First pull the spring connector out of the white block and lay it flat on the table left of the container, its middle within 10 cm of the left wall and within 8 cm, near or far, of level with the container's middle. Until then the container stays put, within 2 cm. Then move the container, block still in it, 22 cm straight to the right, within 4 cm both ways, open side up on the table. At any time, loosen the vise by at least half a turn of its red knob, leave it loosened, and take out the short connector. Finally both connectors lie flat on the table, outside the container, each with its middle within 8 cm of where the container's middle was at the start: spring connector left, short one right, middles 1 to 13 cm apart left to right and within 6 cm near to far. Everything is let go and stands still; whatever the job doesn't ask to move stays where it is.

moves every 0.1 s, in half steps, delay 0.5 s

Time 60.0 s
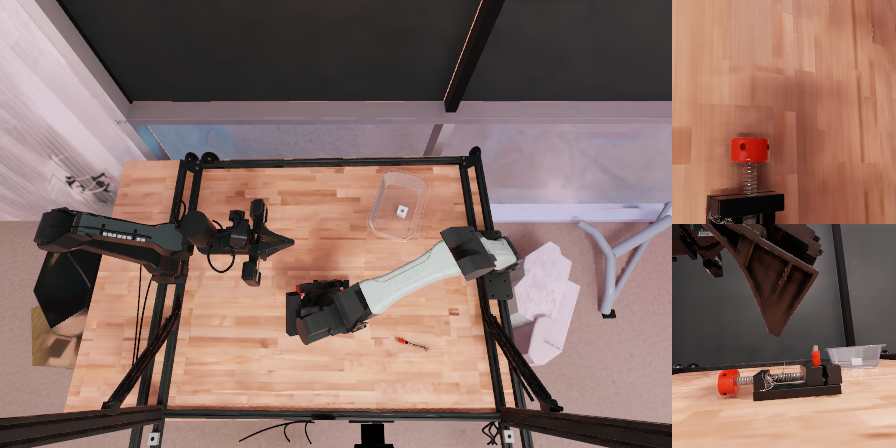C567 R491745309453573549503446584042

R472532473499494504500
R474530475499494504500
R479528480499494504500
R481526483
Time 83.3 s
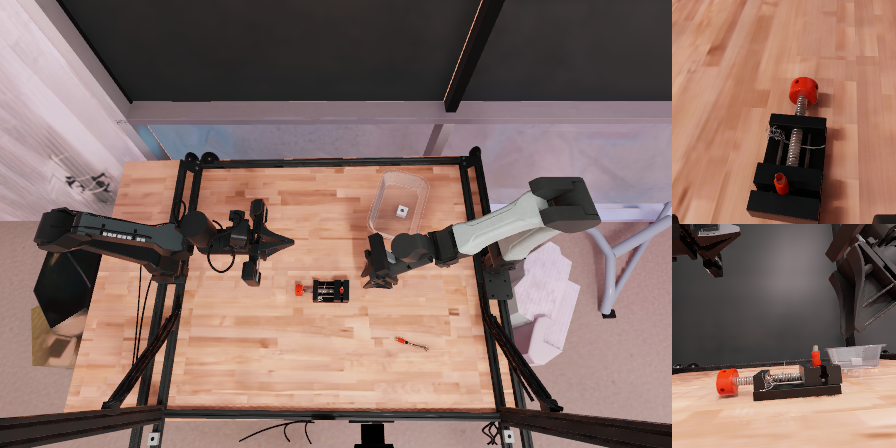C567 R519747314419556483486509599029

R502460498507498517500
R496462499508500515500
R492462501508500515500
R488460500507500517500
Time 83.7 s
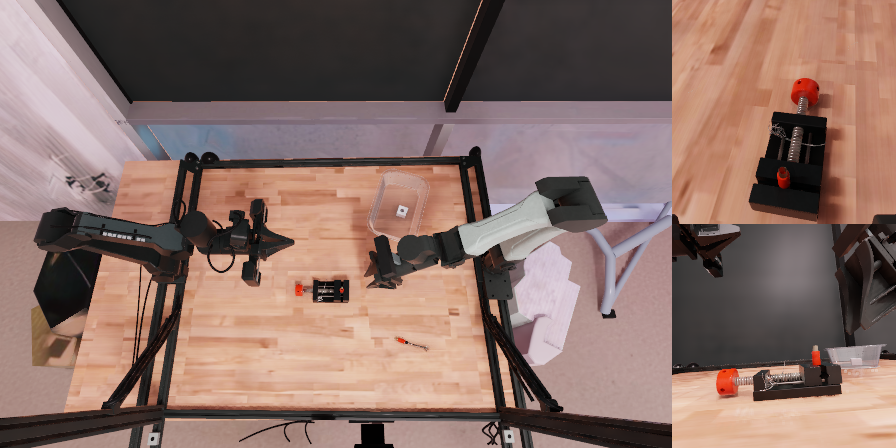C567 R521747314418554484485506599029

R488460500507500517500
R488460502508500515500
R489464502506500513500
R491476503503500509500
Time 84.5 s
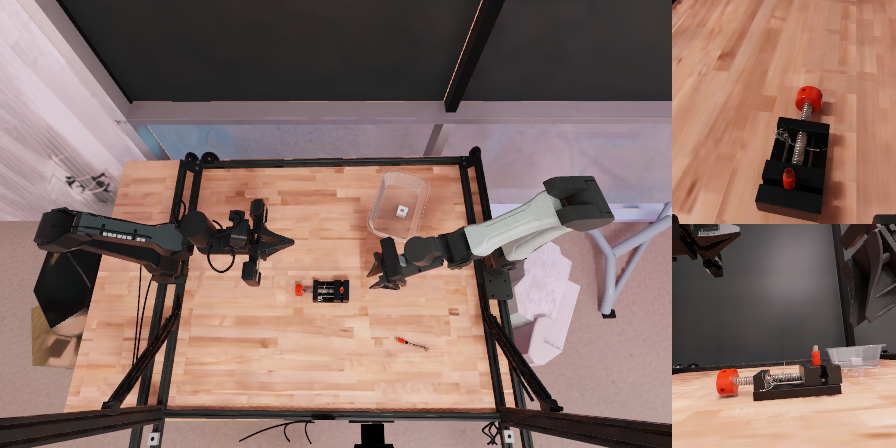C567 R522744313415551484483503599029

R498496498
R498496498
R498496498
R498496498
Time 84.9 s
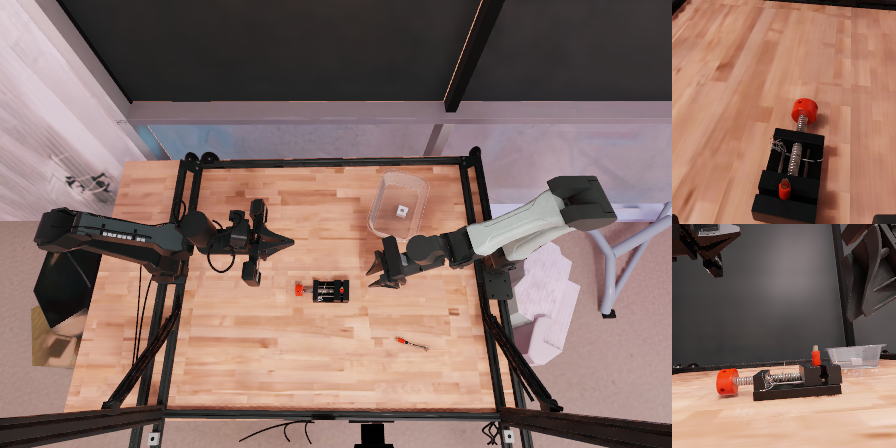C567 R521742314414549485483501599029

R498496498
R498496498
R498496498
R498496500
R485506495
R473518494
R453536490
R445554489
R457544491
R459532493
R457522493499500506500
R455526493
R464532494
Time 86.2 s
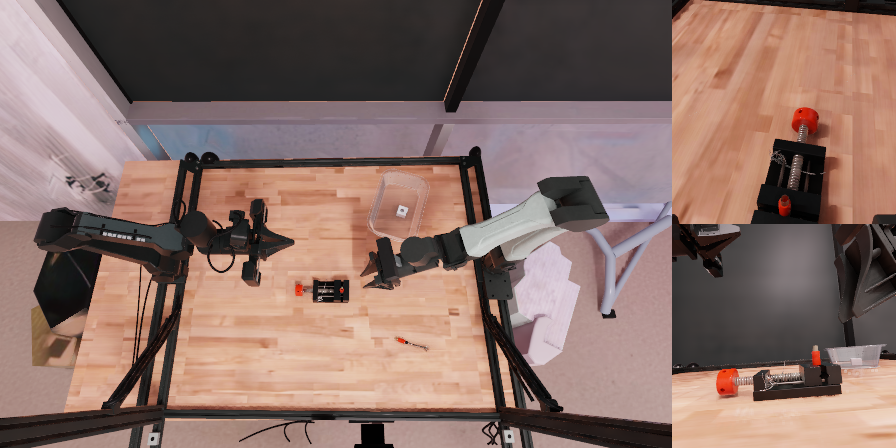C567 R517744313414549485483501599029

R474532496
R478530496
R482528497
R484528497
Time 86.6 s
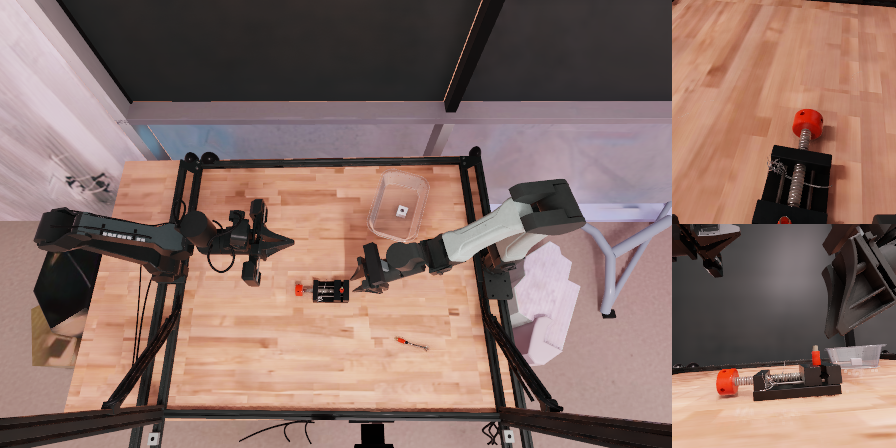C567 R510749312414549485483501599029

R486530498
R488530498
R492528499
R494526499
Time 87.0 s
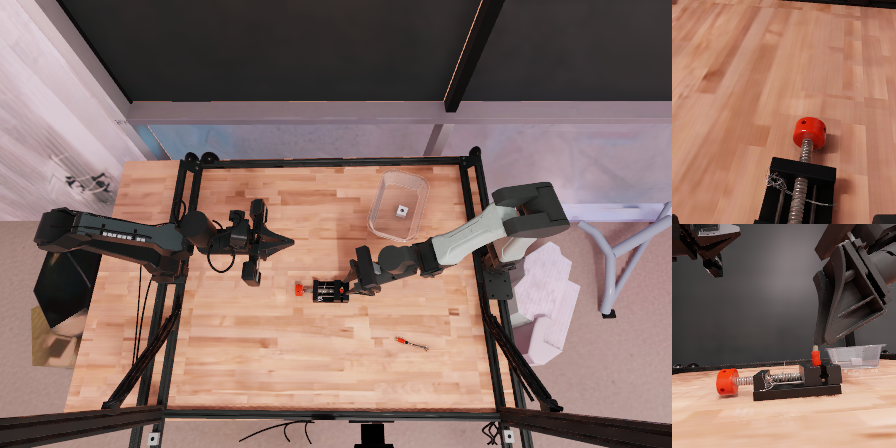C567 R506751311414548485483501599029

R498524500
R498524500
R502524500
R502526500
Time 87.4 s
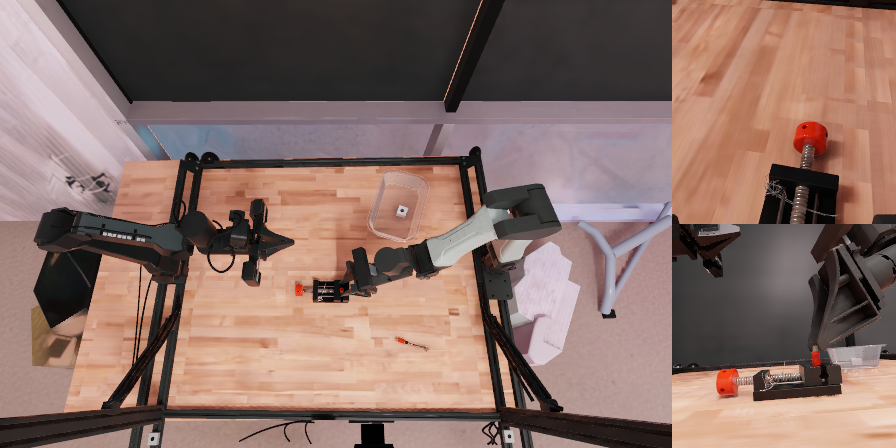C567 R504753311413547485483501599029

R502526500
R502526500
R504522501
R502510500
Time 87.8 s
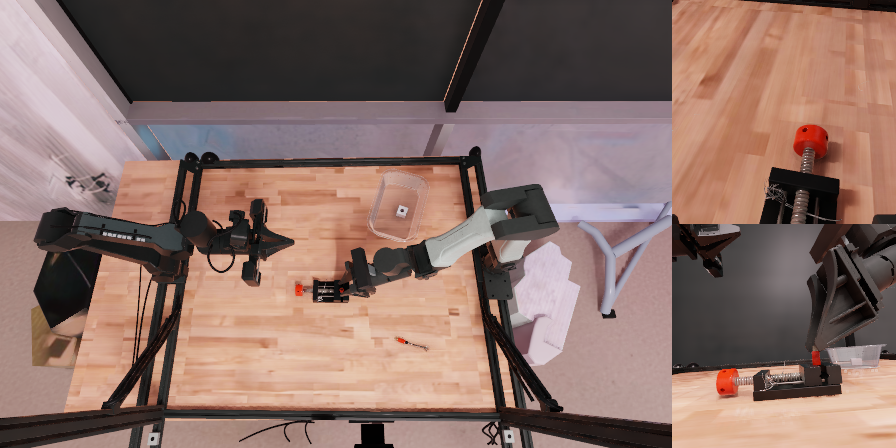C567 R503753311413547485483501599029

hold
hold
hold
R502504500500500500472
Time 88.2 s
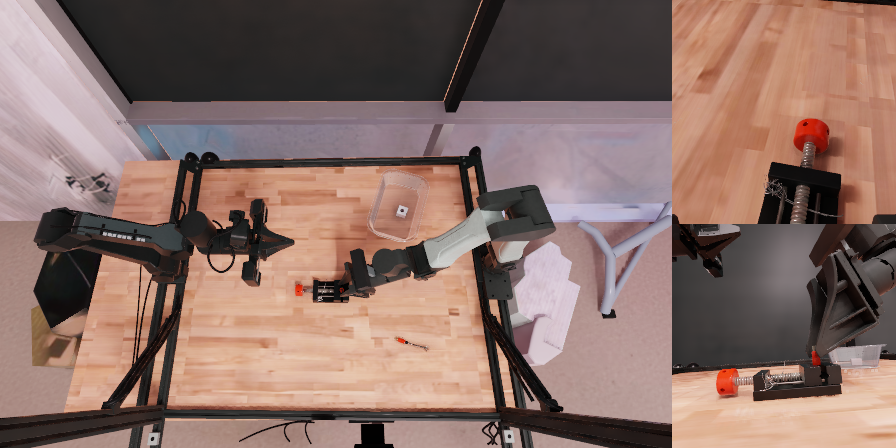C567 R504755311414548485483501599029

R502504500500500500472
R502504500500500498484
R502504500500500498493
R504504499500500498493
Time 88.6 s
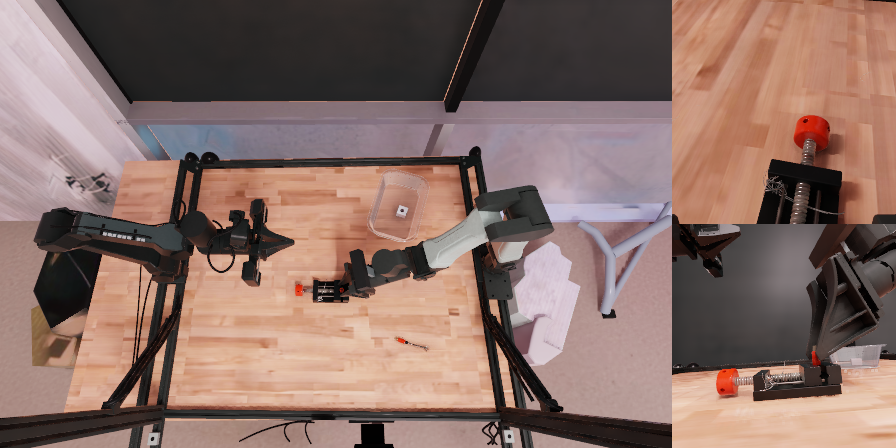C567 R503755311414548485483501599029

R504504499500500498493
R504494499
R504484499
R502462498
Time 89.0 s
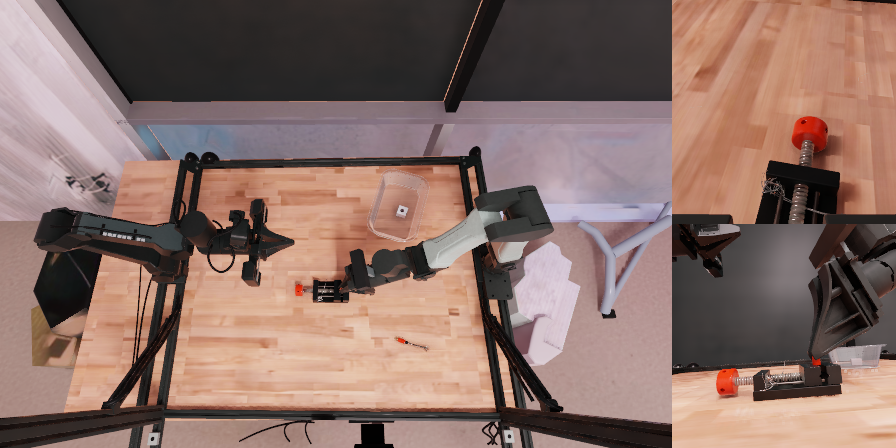C567 R503755311413548486484501599008

R504440499
R504430501
R504426499
R504446499
R506468501
R510486502
R508486503
R506482503
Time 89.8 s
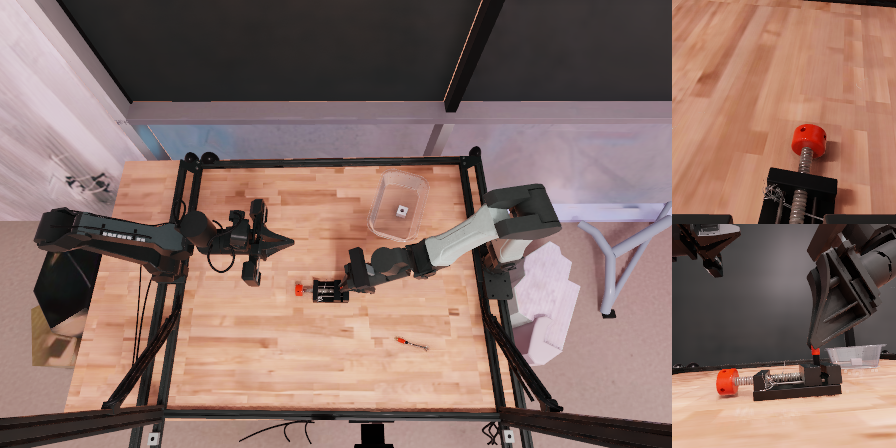C567 R503750311414549486484501599008

R504480503
R502478502
R498480502
R498488502
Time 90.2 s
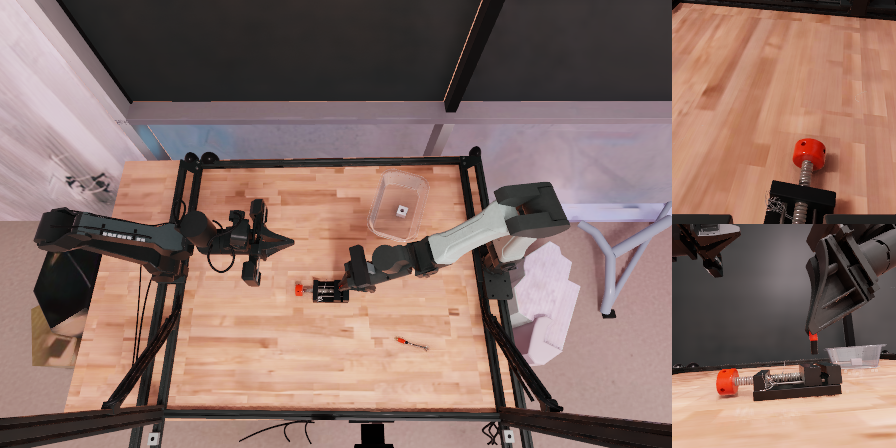C567 R503747310414548485484501599008

hold
R502504502
hold
hold
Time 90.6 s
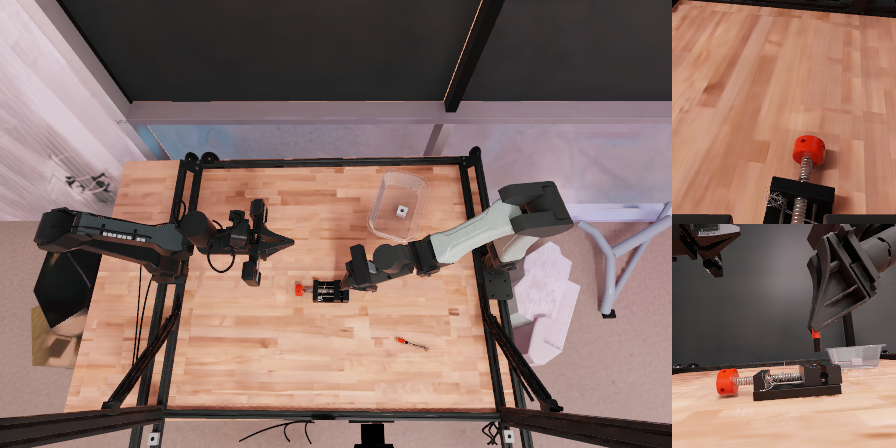C567 R504746311414549486484501599008

hold
R511504506499502492493
R521506509501504482493
R536508514501506468493
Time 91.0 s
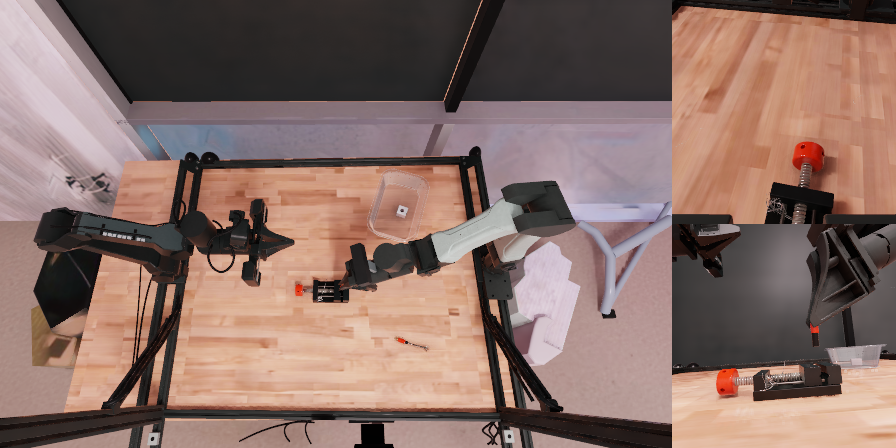C567 R504745311414549485484501599008

R548508518503508458493
R559514522502510450493
R571526528503512444493
R580536533504512438493
R585538536506514436493
R586536534506514436493
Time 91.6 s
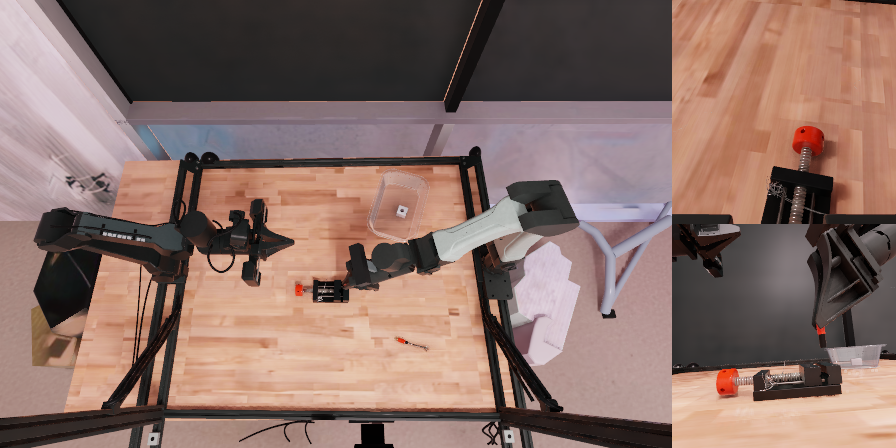C567 R506745311418556486484501599008

R586538532506514436493
R586544532507514434493
R588552534507514430493
R588554532508514428493
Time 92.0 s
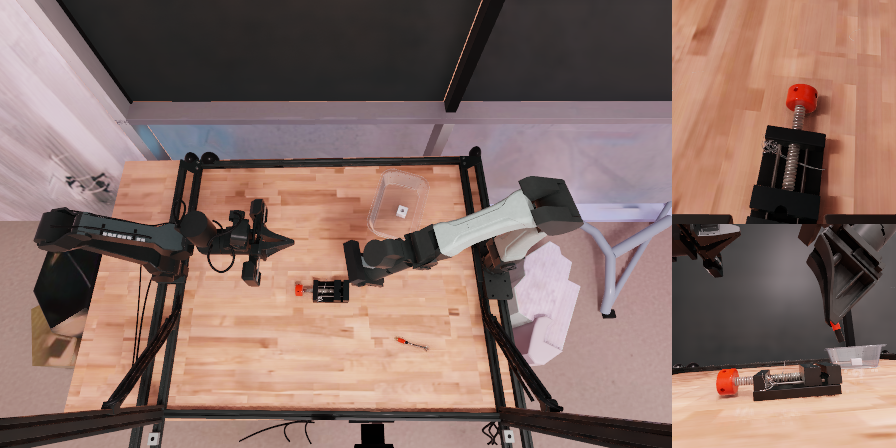C567 R513744313432573490488502599008

R586550530507512430493
R581548527505510432493
R577548527505508434493
R571548524503506434493
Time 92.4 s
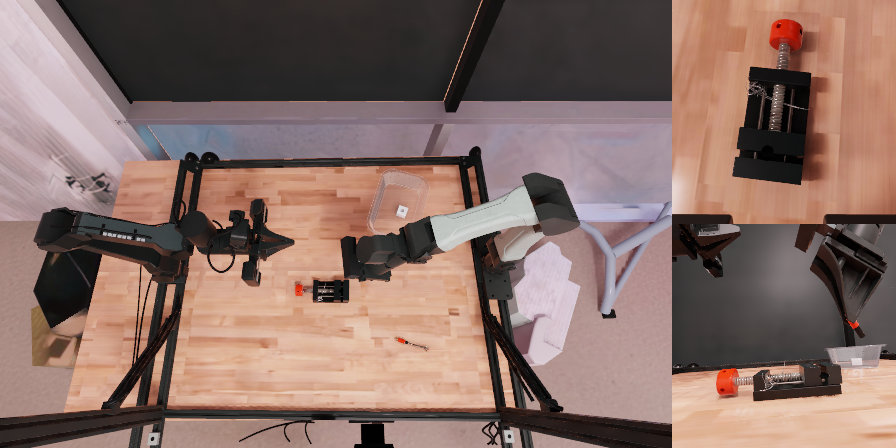C567 R522745317454589495493502600008

R568548521503504434493
R562550516502502436493
R559550514500502435493
R555548513500500437493
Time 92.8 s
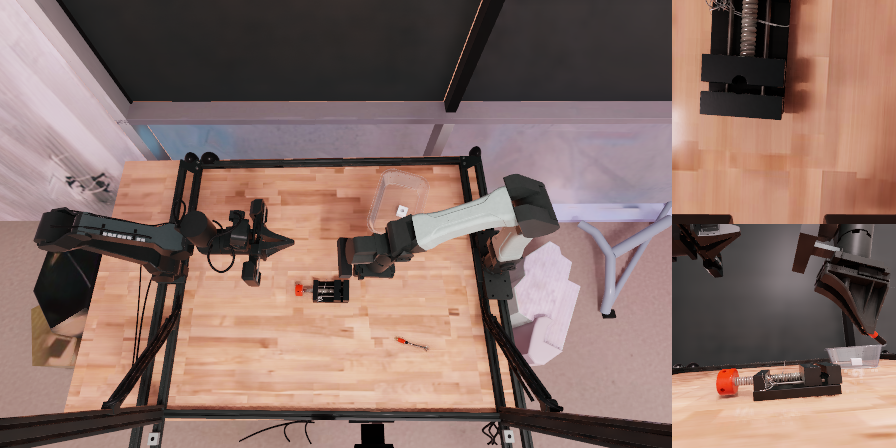C567 R531750321482598499497500600008

R549542512499500443493
R541534509497500453493
R536528506498500465493
R528528504496500477493
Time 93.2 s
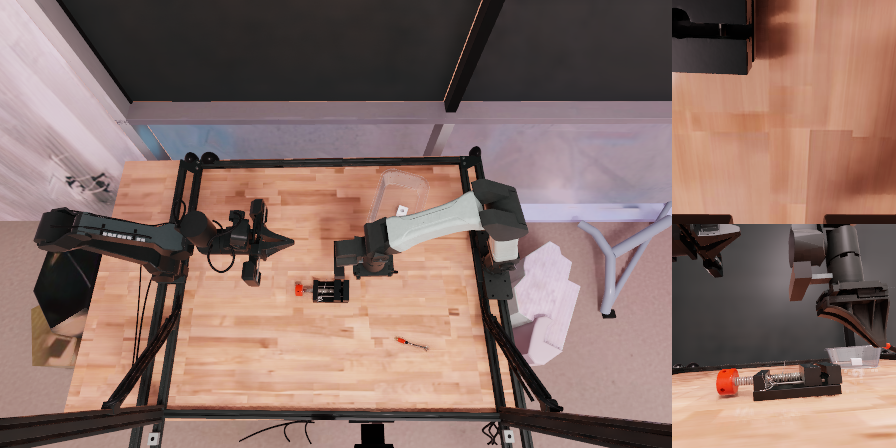C567 R537755323507600502499498600008

R524530504497500483493
R519534505496500485493
R518538503496500485493
R518542503496502487493
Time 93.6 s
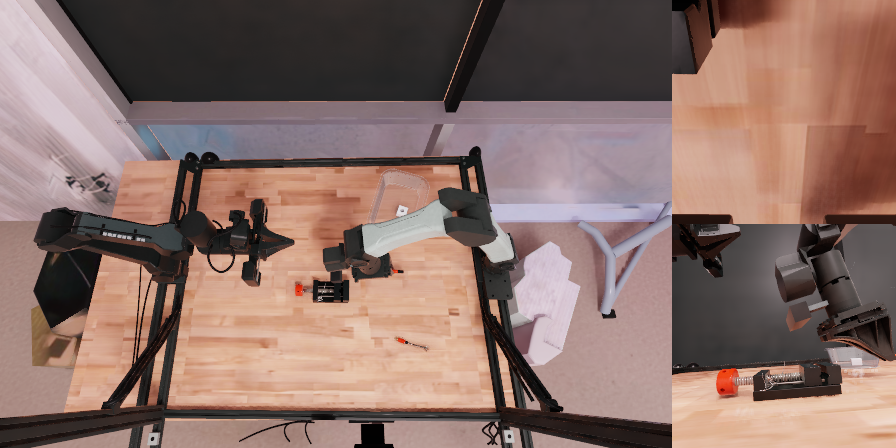C567 R541760325529596503499497600008

R516536503496502489493
R512532502497502491493
R512530502497500491493
R512530502497500491493
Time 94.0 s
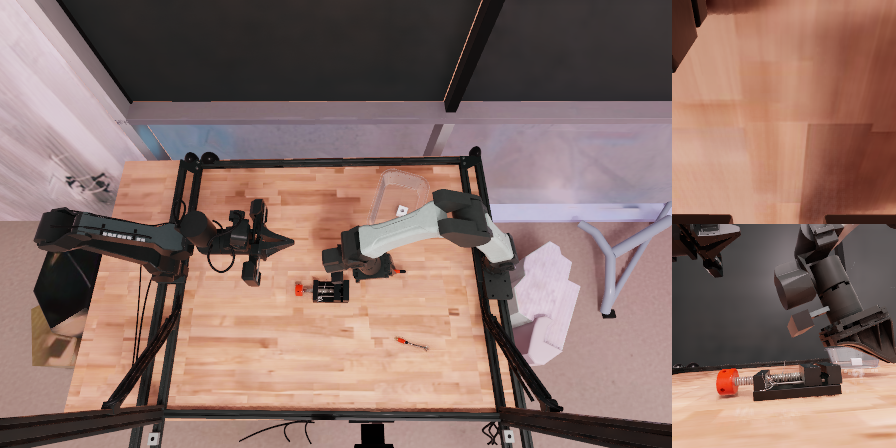C567 R543761325534594503499497600008

R512530502497500491493
R512530502497500491493
R510526502497500493493
R506518501
R502510500
R500506500
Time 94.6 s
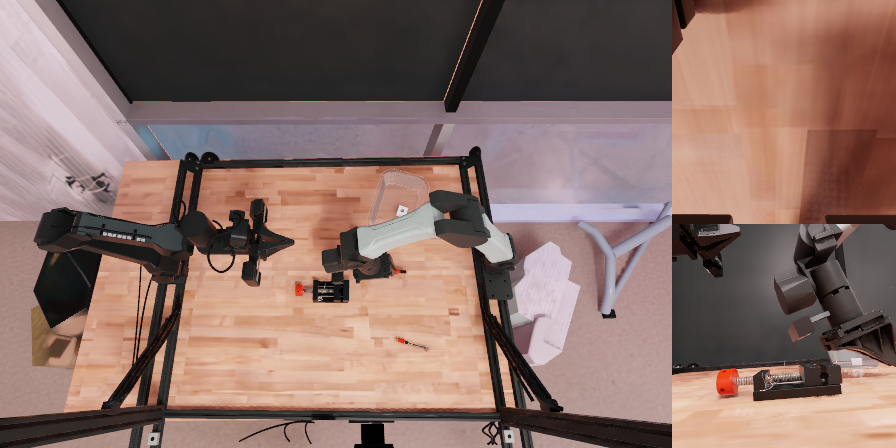C567 R543762325535594503499497600008

hold
hold
hold
hold
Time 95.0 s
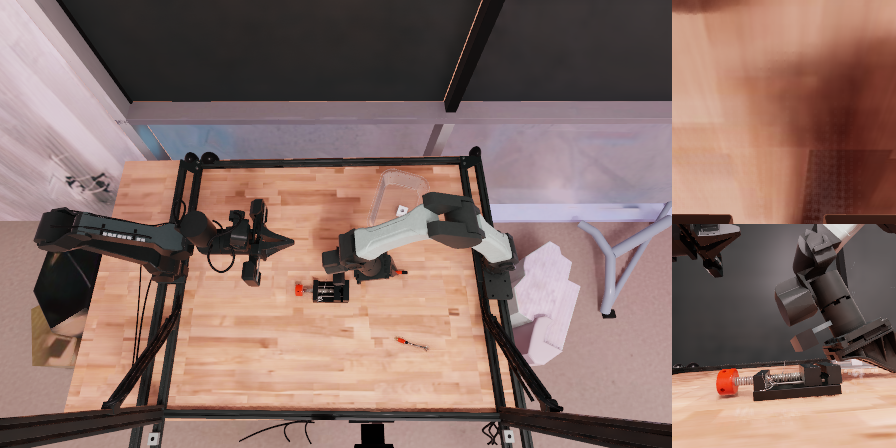C567 R545765326539592502499498600008

hold
R502500500500500498517
R502498500500500498517
R502498500500500498516
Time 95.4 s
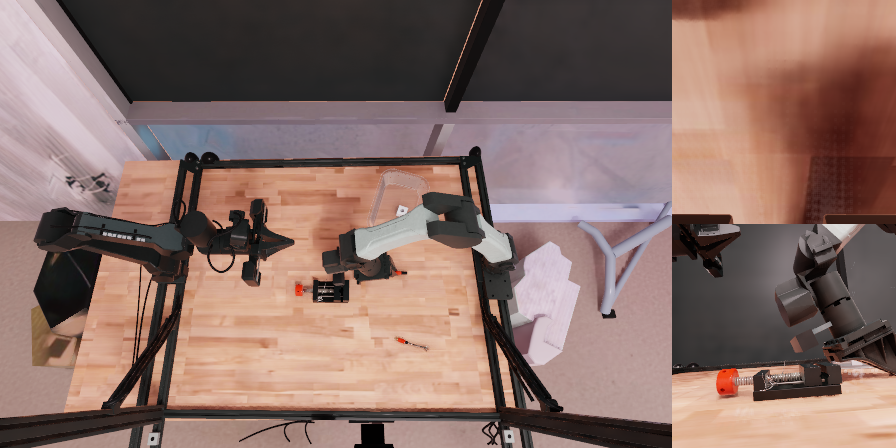C567 R544766325538592501499499600008

R501500508
R501500508
R501500508
R501500506
R501500506
R501482506506502503500
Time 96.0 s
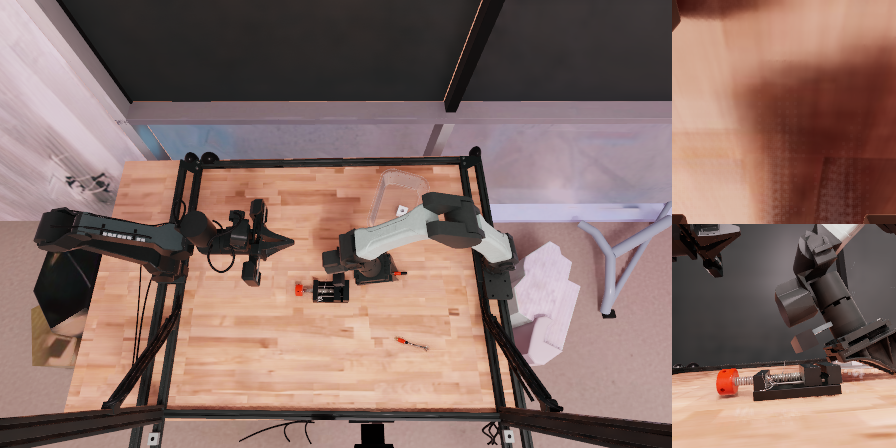C567 R544766324538592499500501600025

R501466504505506505500
R501444492504514511500
R503424480502520514500
R505418454503522521500
R509422433502524523500
R514438411500524522500
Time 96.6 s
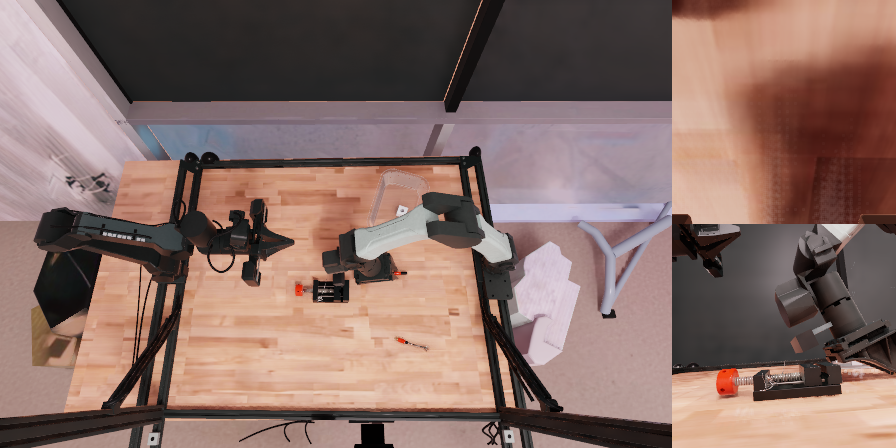C567 R544766325538592501500500600024

R519454398499522520500
R515462393498524522500
R507464392496524528500
R499464391493526531500
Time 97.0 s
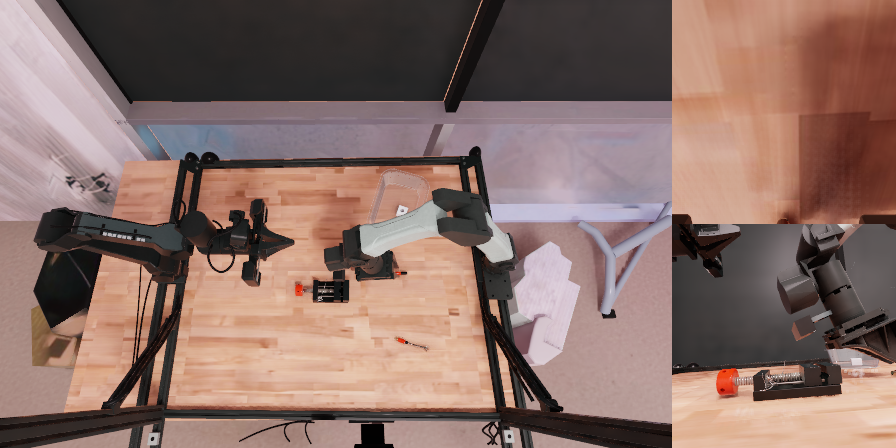C567 R544760324534594501506496600024

R498462388493526531500
R498462388491526531500
R500464389491526531500
R501464395489524529500
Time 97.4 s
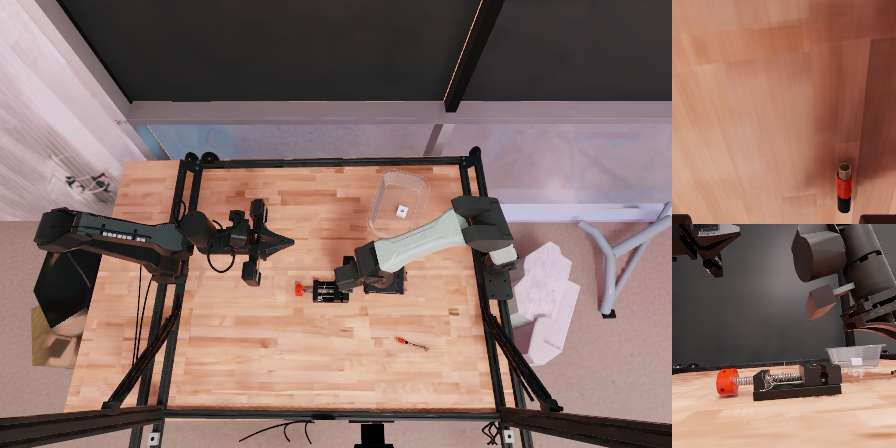C567 R549756313529596505511491599024

R501464405490522527500
R499466419488520524500
R495468441489516520500
R492466448489514520500
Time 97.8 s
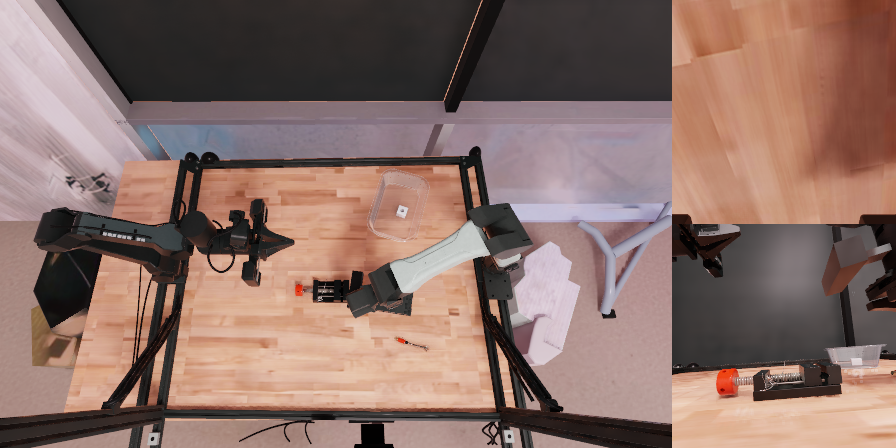C567 R551754299520598507518490598024

R492466452489512520505
R494464452489508520505
R494462452487506520500
R493462454487506518500
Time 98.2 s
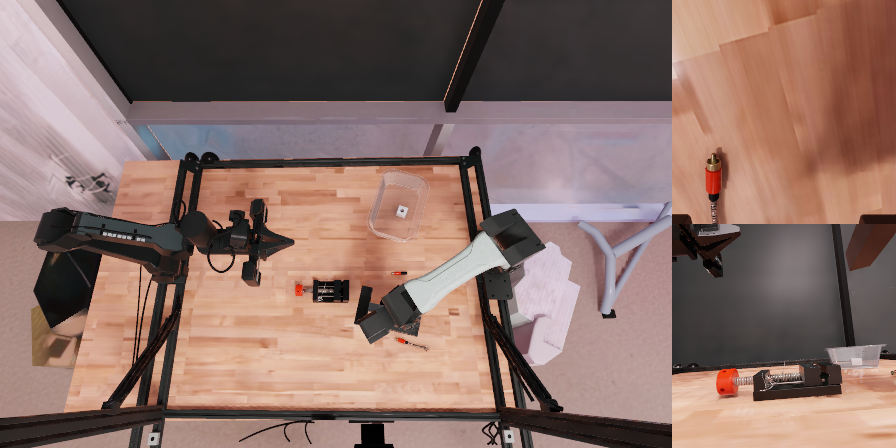C567 R553753287513599506526491596024

R490462460487506518500
R492462460487504516500
R491460458487500518500
R491460458485500518500
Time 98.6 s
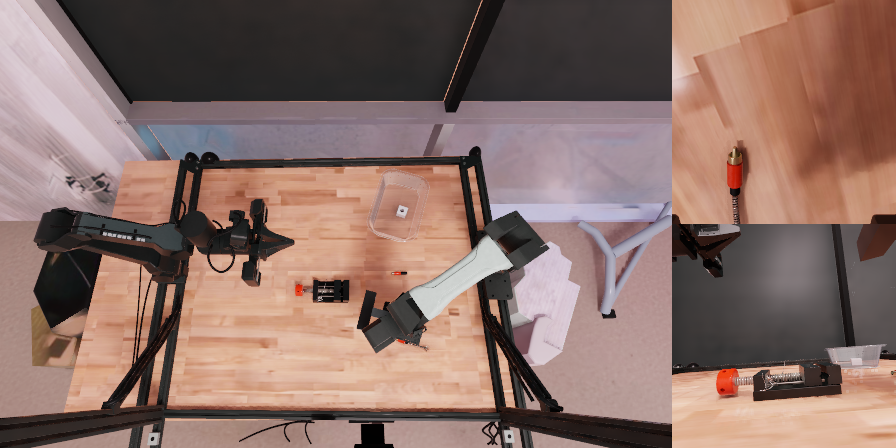C567 R553753284510599506528491595028

R488460460485500516500
R485460465485502516500
R485460467485504516500
R485460469485504516500
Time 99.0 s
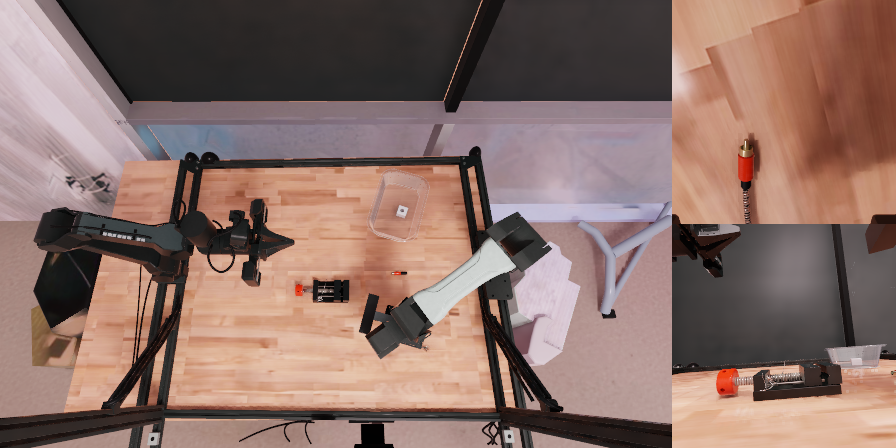C567 R554753282509599507529491595028

R485460469485502516500
R486462471486502514500
R489474478488502510500
R496488487493502503500
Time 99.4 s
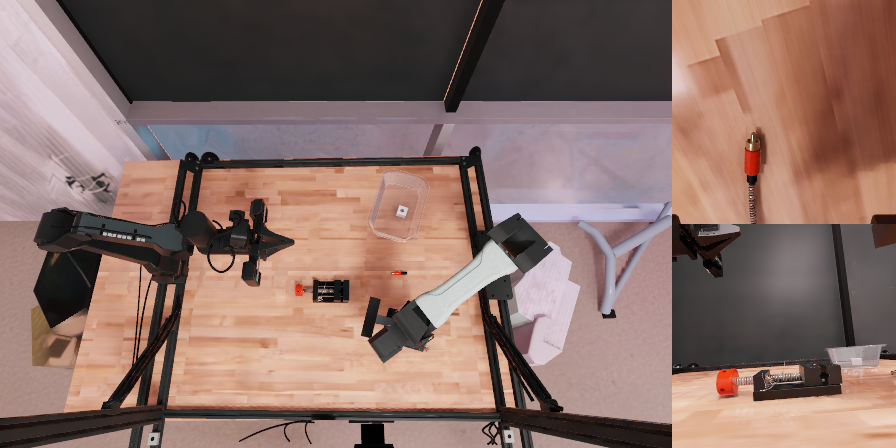C567 R555753281508599507528491596028

R503502496
R504504499
R504504499
R504504499
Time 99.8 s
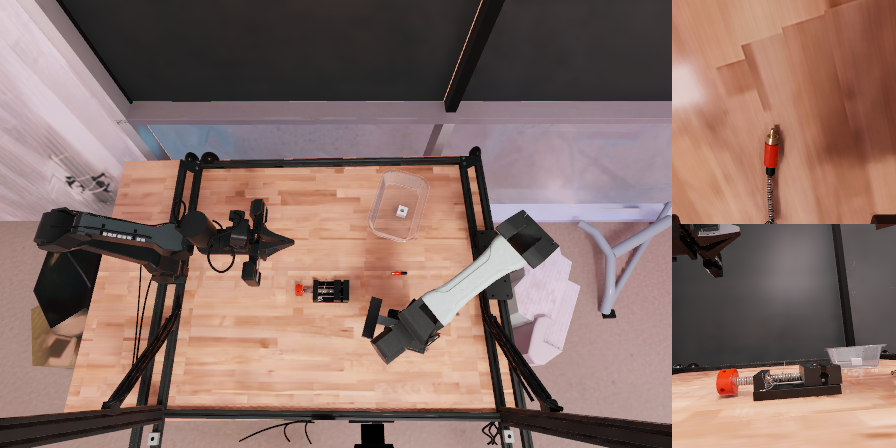C567 R552748278501600502529498596028

R504504499
R504504501
R504504501
R504504503
R502504502
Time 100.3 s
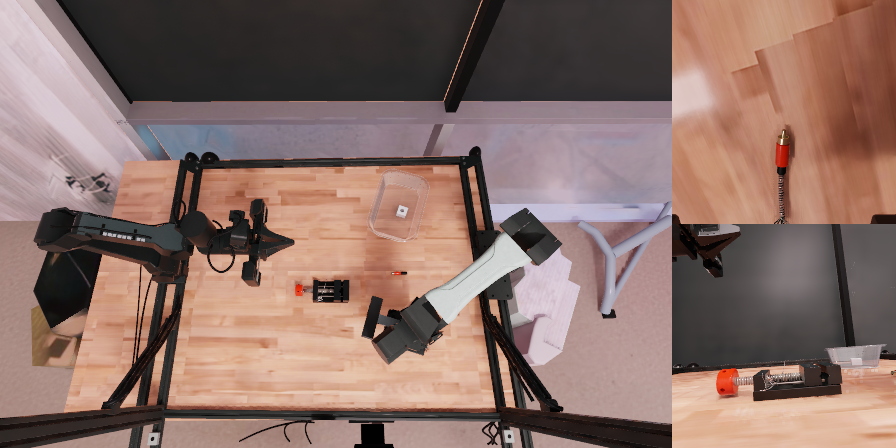C567 R552747277500600501530499595028

R502504502
R495520505
R491534509502496498500
R480558511
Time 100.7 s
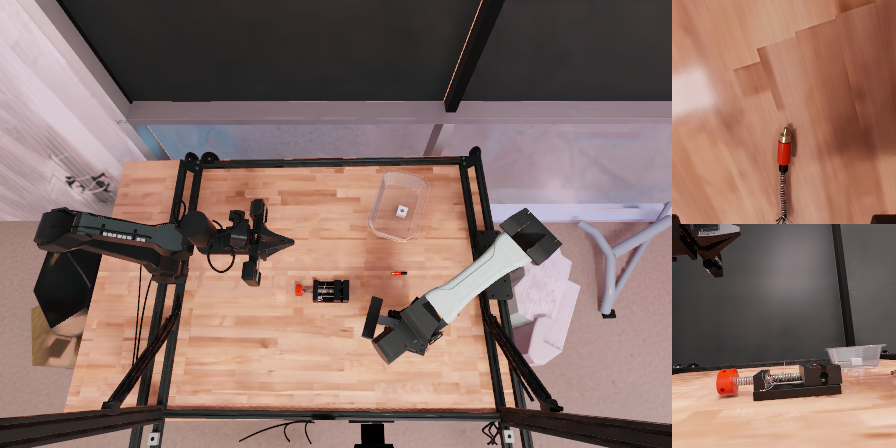C567 R552747277500600500530500595028

R474570512
R477564515
R481560519
R485554520
R489552518500500500500
R495546519
R499542520
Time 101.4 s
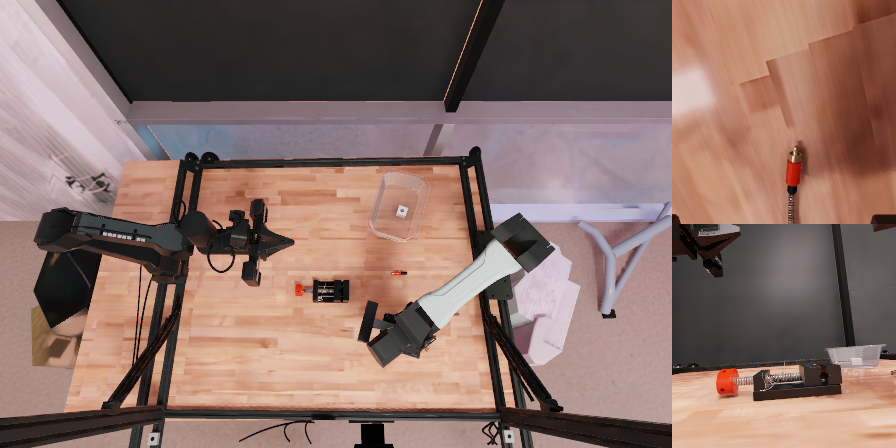C567 R550753276501600500529499596028

R501538518
R503540517
R505540519
R505534519503500494500
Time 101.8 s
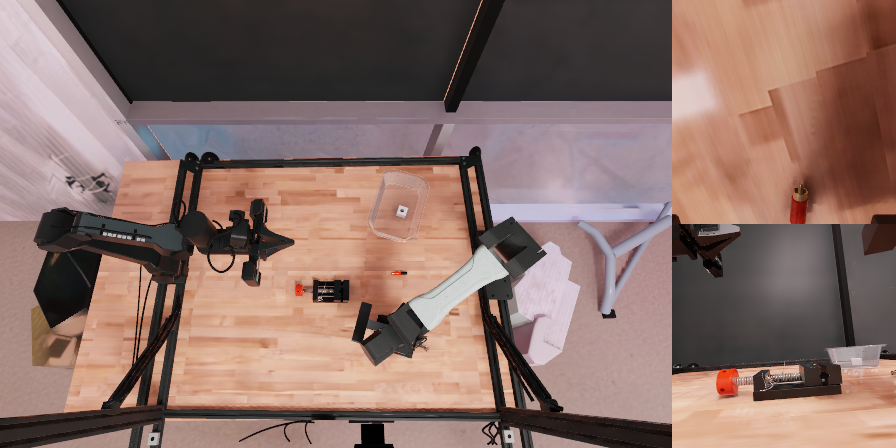C567 R547758276500600500529500596028

R507534519
R507534519
R507530519
R509526520
